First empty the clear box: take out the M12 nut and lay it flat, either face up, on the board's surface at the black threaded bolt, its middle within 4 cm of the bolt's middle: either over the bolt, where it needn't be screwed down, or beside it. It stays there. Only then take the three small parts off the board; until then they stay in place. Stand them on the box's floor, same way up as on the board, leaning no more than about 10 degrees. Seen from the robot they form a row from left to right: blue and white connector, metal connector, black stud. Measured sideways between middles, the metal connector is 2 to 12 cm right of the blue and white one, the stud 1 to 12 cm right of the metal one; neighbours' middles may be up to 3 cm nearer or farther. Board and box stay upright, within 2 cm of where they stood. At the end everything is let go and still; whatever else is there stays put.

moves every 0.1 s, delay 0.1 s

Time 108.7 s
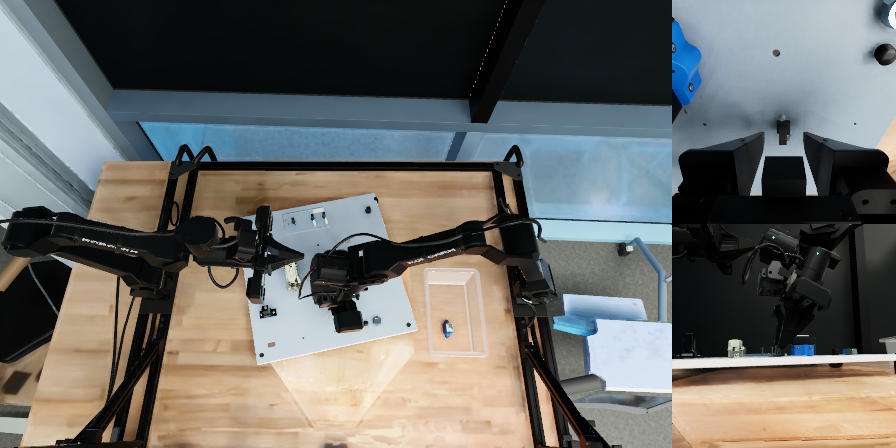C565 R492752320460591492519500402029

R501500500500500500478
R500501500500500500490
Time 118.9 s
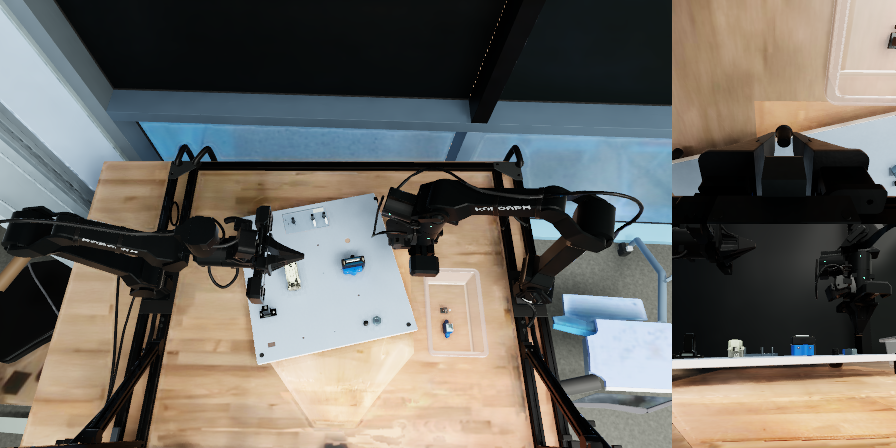C565 R546742346492600500498500400015

R542501450
R539507455499500500490
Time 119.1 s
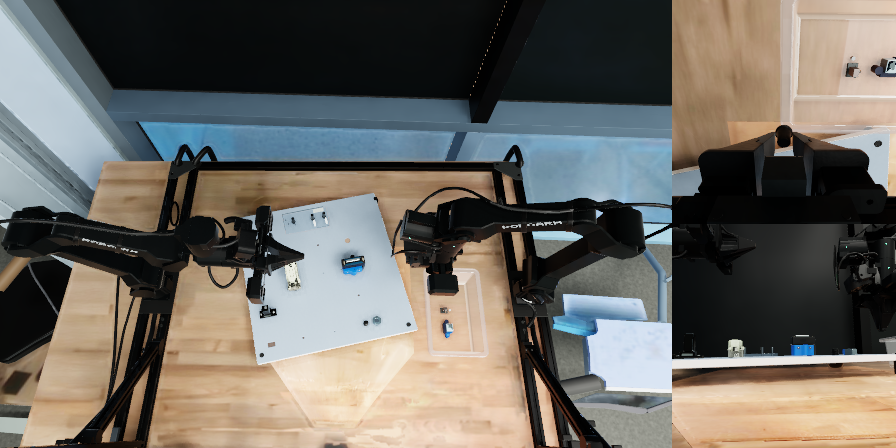C565 R555741336492600500498500400015

R527524468
R517538480
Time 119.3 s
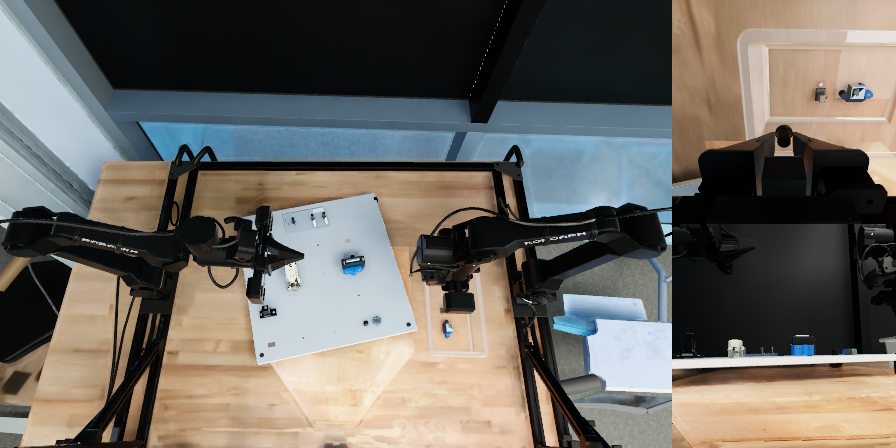C565 R561742329492600500498500400015

R507539492
R502533497
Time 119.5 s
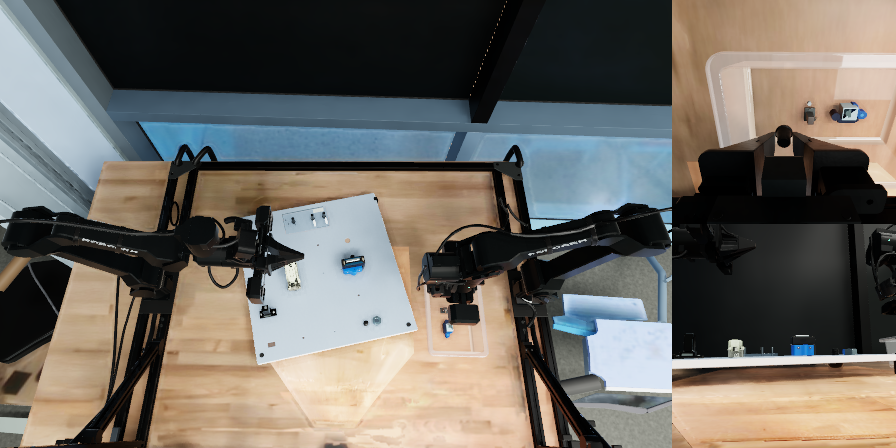C565 R564751324492600500498500400015

R500523500
R500516500
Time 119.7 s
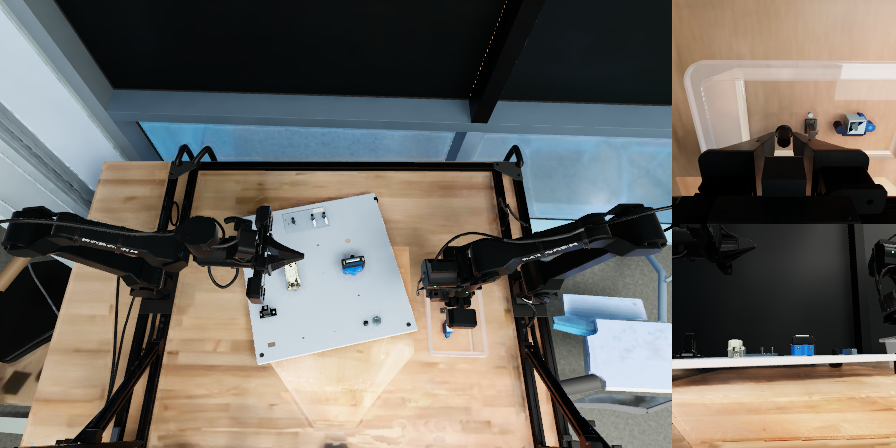C565 R565757324492600500498500400015

R500509500
R500507500
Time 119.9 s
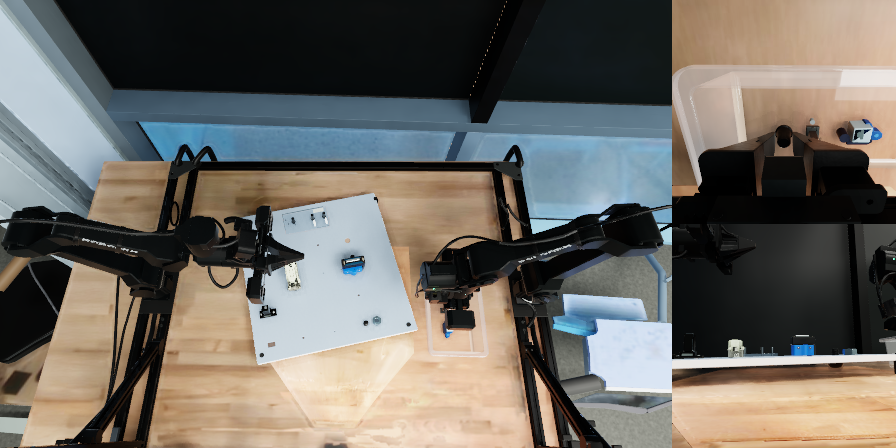C565 R565760324492600500498500400015

R500504500499501499514
R500502500499500499510
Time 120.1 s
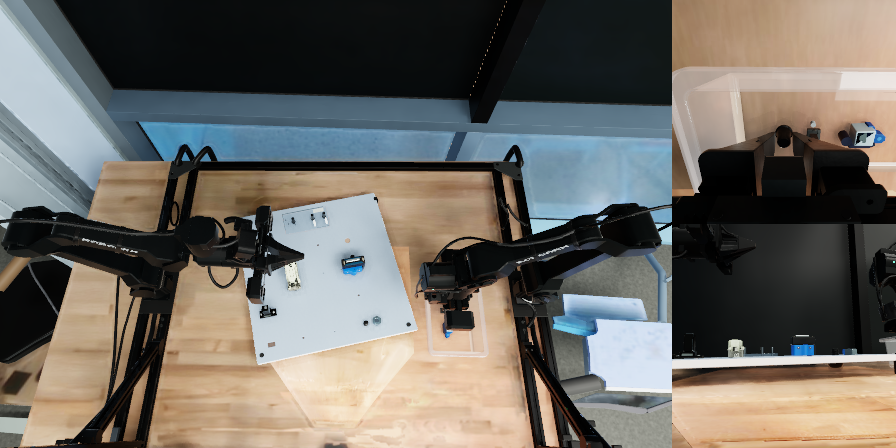C565 R565761324492600500498500400015

R501500500500500500508
hold
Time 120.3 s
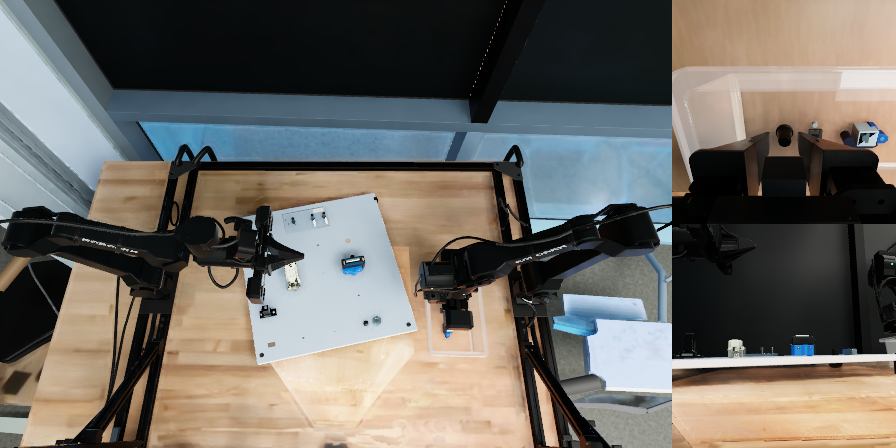C565 R565761324492600500497500400025

hold
hold
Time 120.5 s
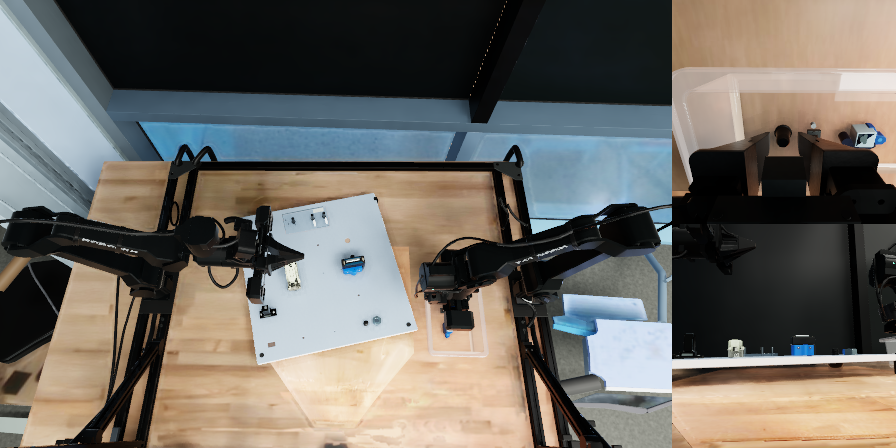C565 R565761324492600500498500400025

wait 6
R500491500
R500482500
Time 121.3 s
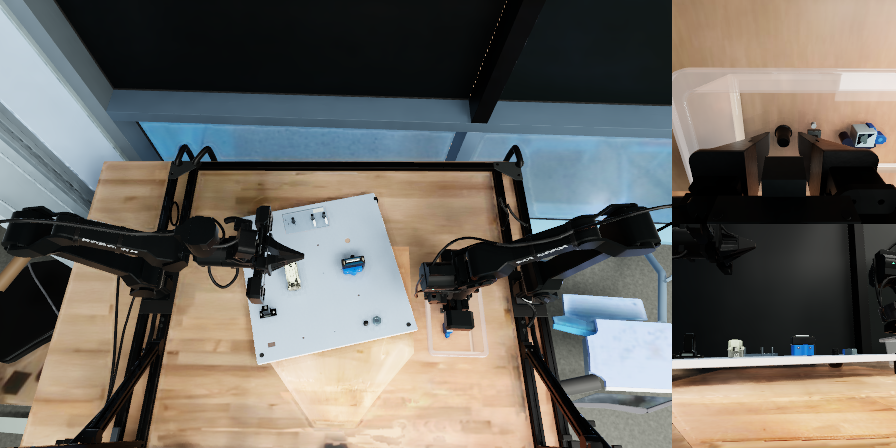C565 R565761324492600500498500400025

R499464500
R501451501
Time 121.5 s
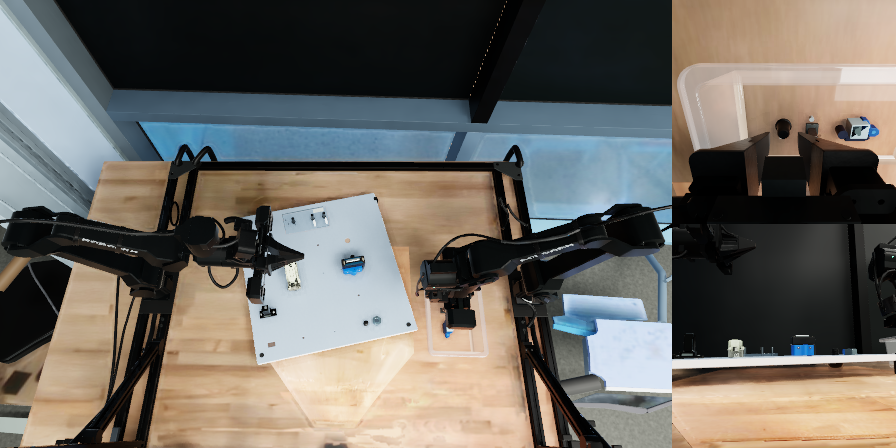C565 R565756324492600500498500400025

R496450512500500501536
R496458522500500500536
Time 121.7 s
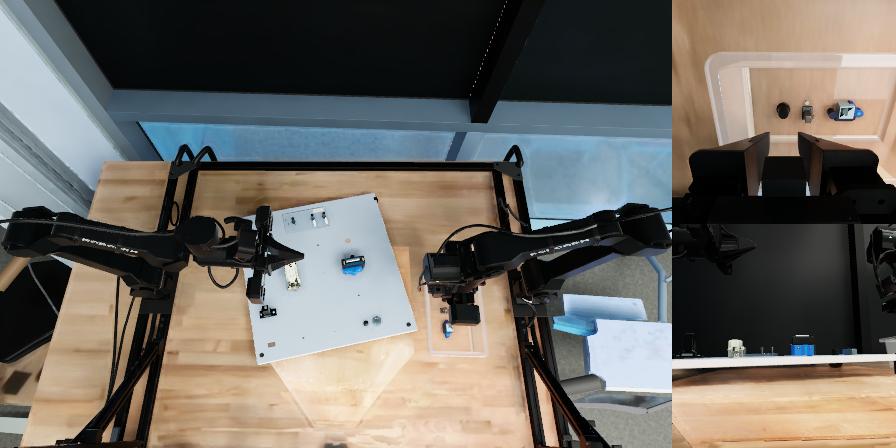C565 R564746324492600500497500400030

R493471532500500500524
R492480536501500500505
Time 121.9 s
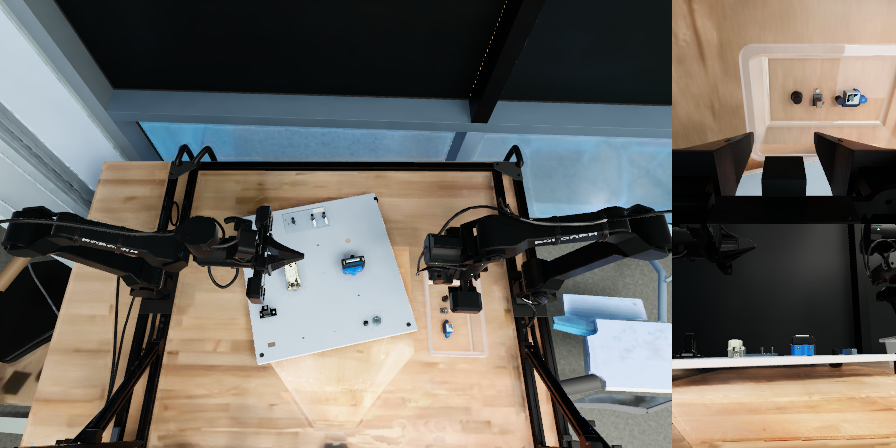C565 R564740328492600500497500400055

R494489528
R496493517
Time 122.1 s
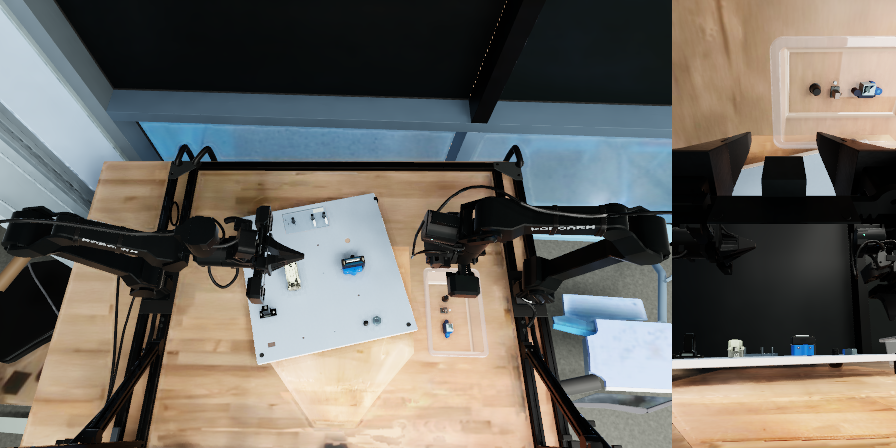C565 R562735337492600500497500400060

R499498507
R499499502
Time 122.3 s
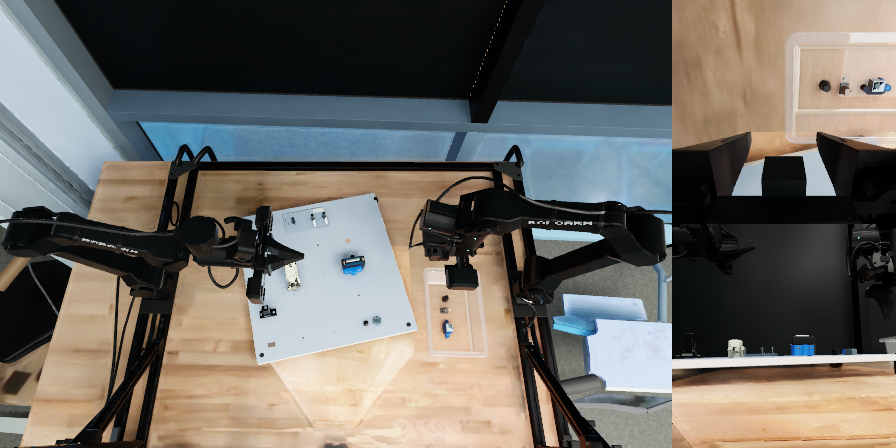C565 R562734339492600501497500400060

R500500500
hold
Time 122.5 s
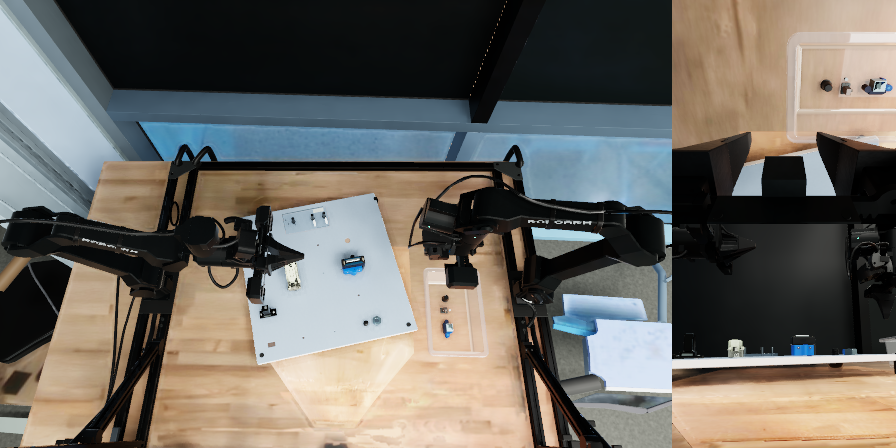C565 R561734339492600500497500400060

hold
hold
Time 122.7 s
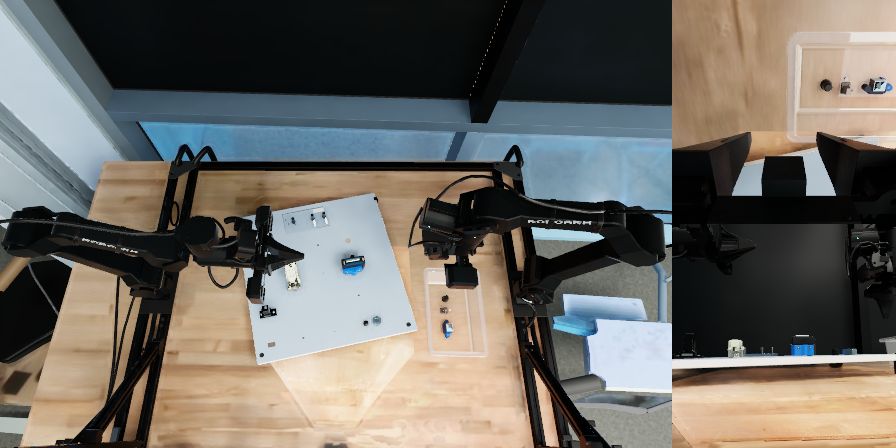C565 R561734340492600500497500400060

hold
hold
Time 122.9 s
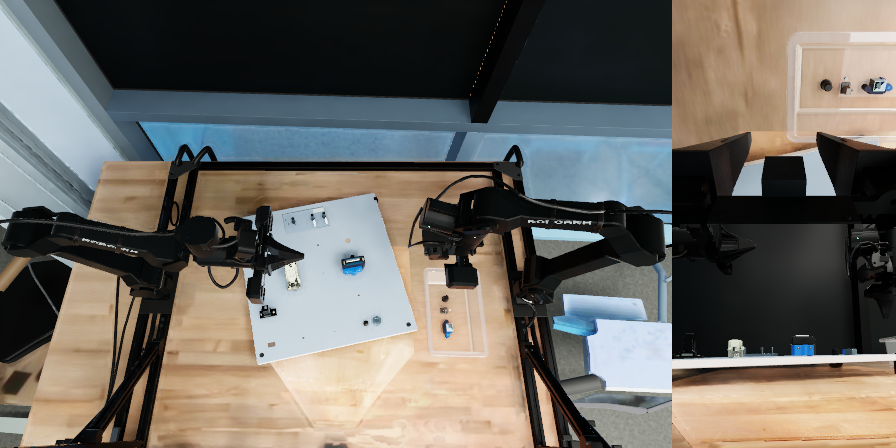C565 R561734340492600500497500400060

hold
hold
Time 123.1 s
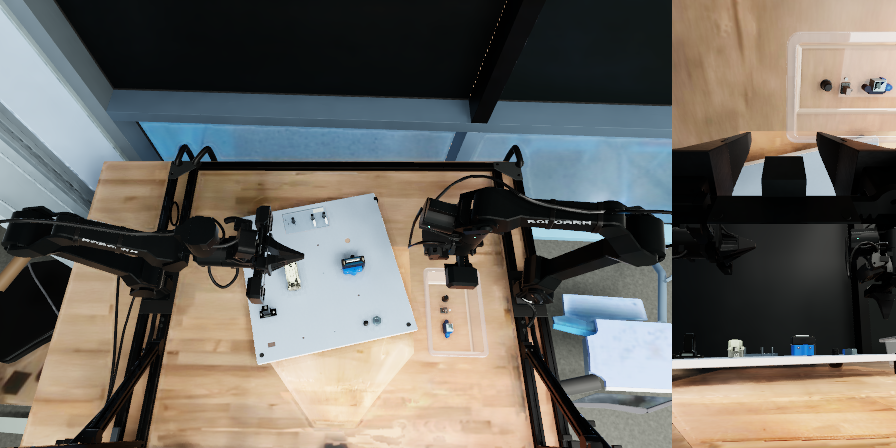C565 R561734340492600500497500400060

hold
hold
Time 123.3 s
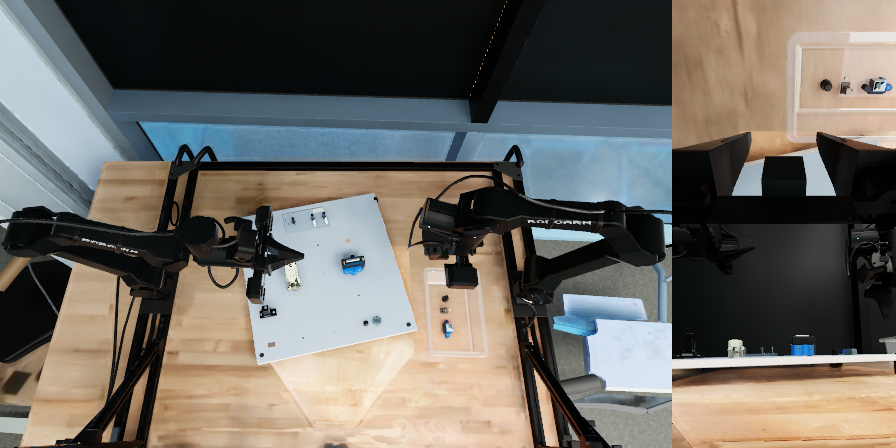C565 R561734340492600500497500400060

hold
hold
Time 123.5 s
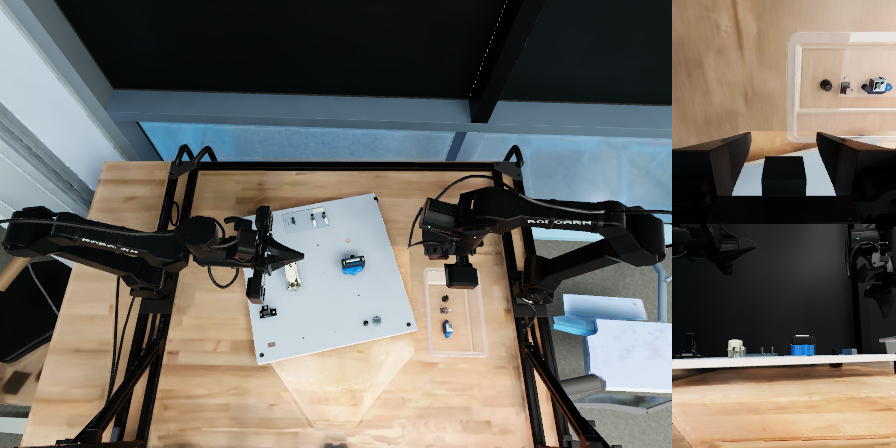C565 R561734340492600500497500400060

hold
hold
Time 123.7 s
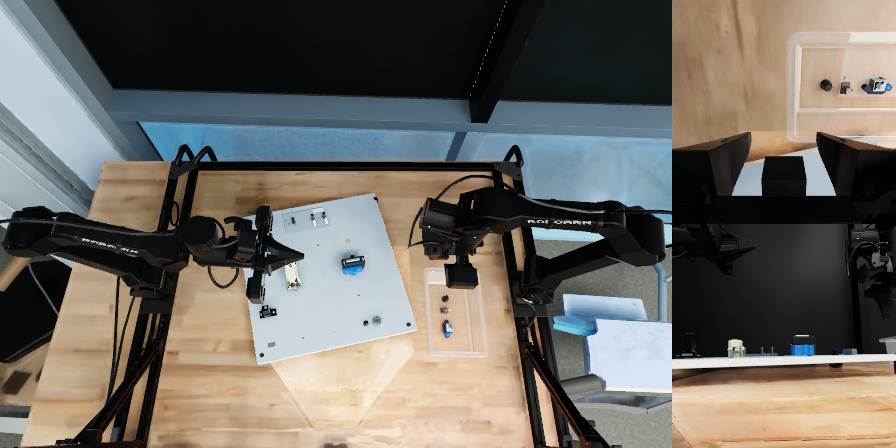C565 R561734340492600500497500400060

done
